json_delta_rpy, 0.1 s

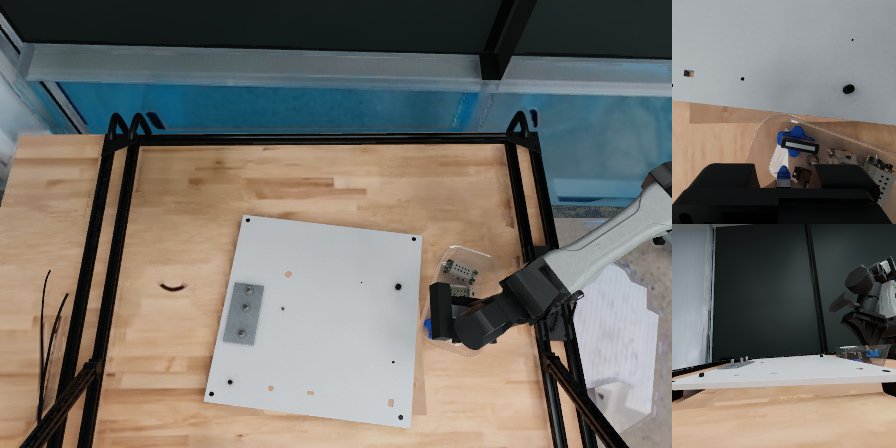R 186 89 59, 38 -3 -92, -2 -100 3, 14. Camera 450 313 1056, -2 -41 -91, -100 1 2

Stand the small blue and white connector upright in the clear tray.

{"arm": {"position": {"x": 0.5, "y": 0.2, "z": -2.1}, "rotation": {"roll": 0.1, "pitch": -0.3, "yaw": 0.0}, "grip": 0.00}}
